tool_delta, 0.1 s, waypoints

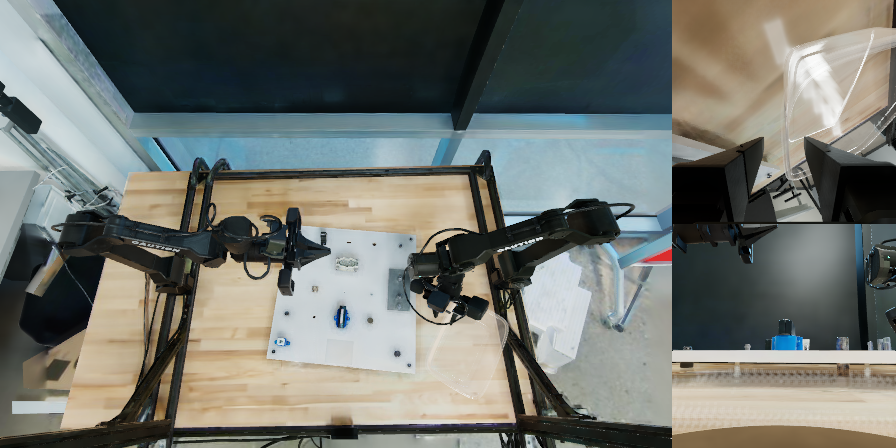R 265 962 189, 0 81 -59, 77 -37 -51, 38. Camera 1022, -2 90 43, 100 2 0

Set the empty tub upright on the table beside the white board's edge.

R504500506499499499499
